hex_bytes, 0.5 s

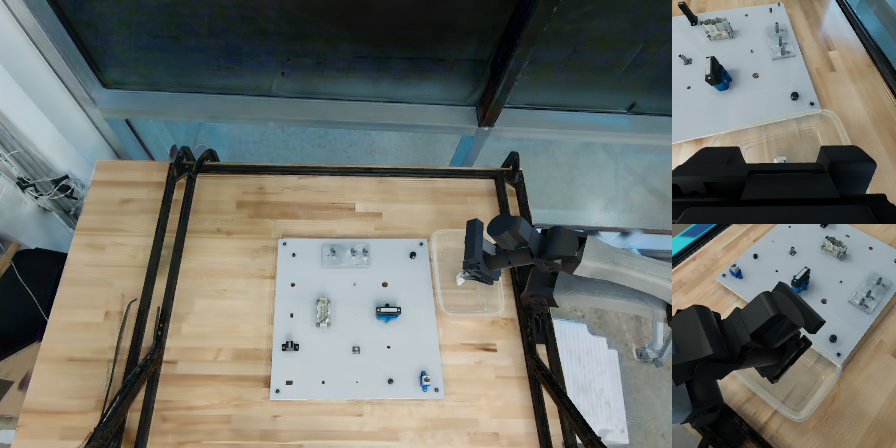R 341 977 352, -59 80 12, 19 0 98, 33. Camera 1039, 2 90 44, 100 -2 0

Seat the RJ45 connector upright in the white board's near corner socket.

7FF8068048018017FDFFF
